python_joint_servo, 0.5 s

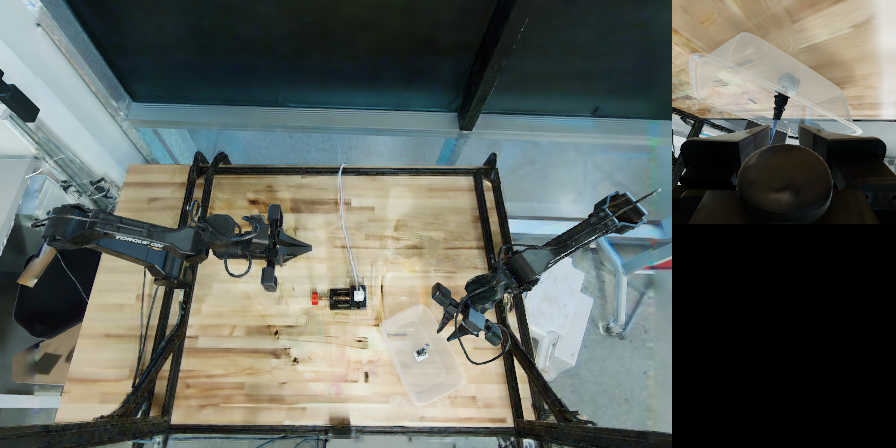R joints 28 45 17 -13 -13 -28, 208 153 96, 55 54 -64, -81 55 -23, 28. Camera 474 306 1045, 1 -42 -91, -100 -2 0
arm.servo_j([0.491, 0.791, 0.305, -0.235, -0.220, -0.484])
arm.gripper.move(0.028)

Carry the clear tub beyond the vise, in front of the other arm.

arm.servo_j([0.162, 0.889, 0.352, -0.358, -0.638, -1.080])
arm.gripper.move(0.029)
